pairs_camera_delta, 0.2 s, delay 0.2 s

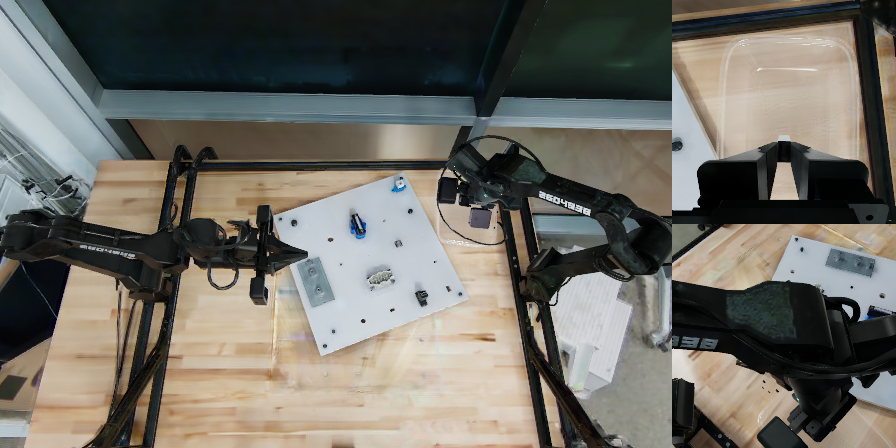R 331 -64 1068, 4 8 100, 99 10 -4, 10. Camera 1065, 0 -42 -91

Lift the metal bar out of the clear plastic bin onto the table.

position x=+0 y=-31 z=-68 rotation rx=+0.0 ry=+0.0 rz=-0.2 grip=-10
